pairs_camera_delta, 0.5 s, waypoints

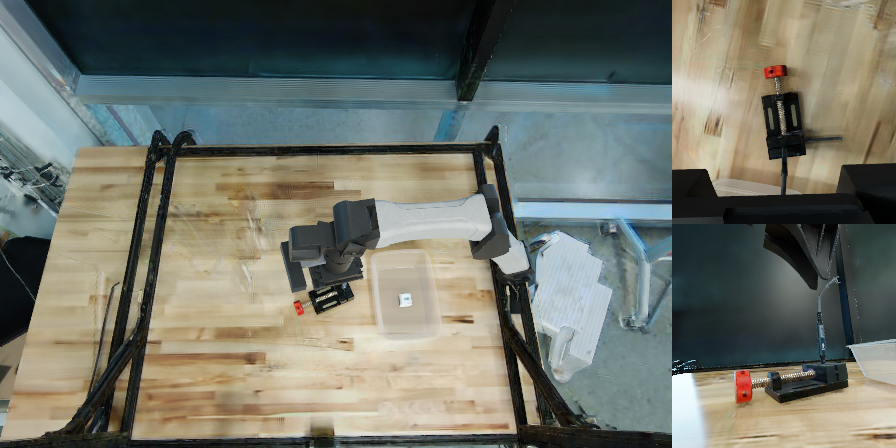R 26 100 907, -17 44 88, -29 -88 39, 30. Camera 1043, 0 -40 -92

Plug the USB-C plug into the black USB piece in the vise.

position x=-3 y=-5 z=-12 rotation rx=-0.8 ry=-1.9 rz=+0.8 grip=+1
